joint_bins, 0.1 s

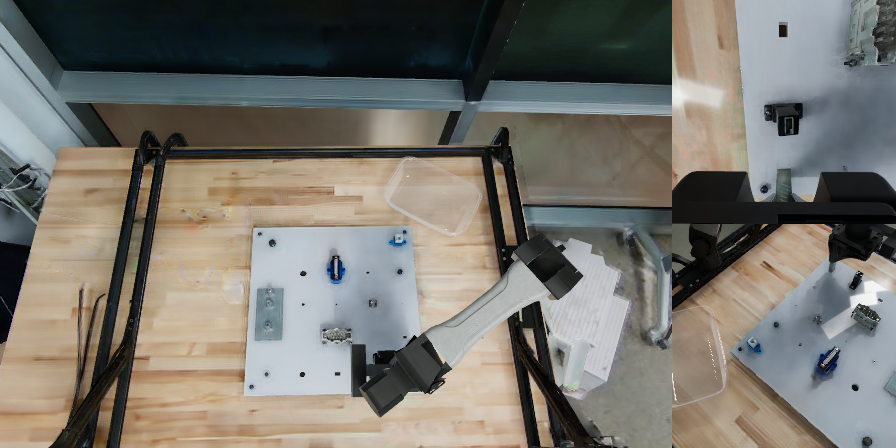R joints 35 113 89 -65 6 35, 274 199 73, 7 -8 -99, -1 -100 8, 13. Camera 451 306 1065, -2 -41 -91, -100 1 2

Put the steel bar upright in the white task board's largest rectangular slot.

126 131 129 129 125 125 0
